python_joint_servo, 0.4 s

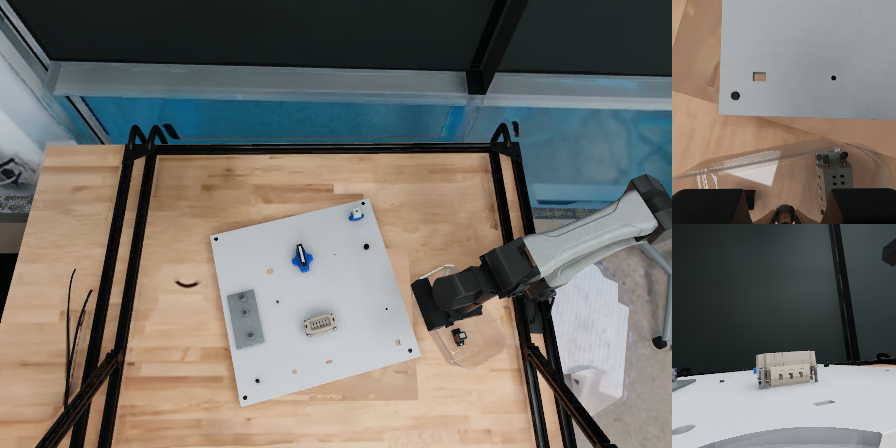R joints 18 65 42 -47 0 1, 189 62 64, 32 10 -94, 29 -96 0, 15. Camera 452 307 1060, -2 -41 -91, -100 1 2
arm.servo_j([0.319, 1.142, 0.733, -0.819, 0.008, 0.025])
arm.gripper.move(0.015)

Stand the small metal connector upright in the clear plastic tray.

arm.servo_j([0.316, 1.185, 0.588, -0.628, 0.008, 0.044])
arm.gripper.move(0.000)
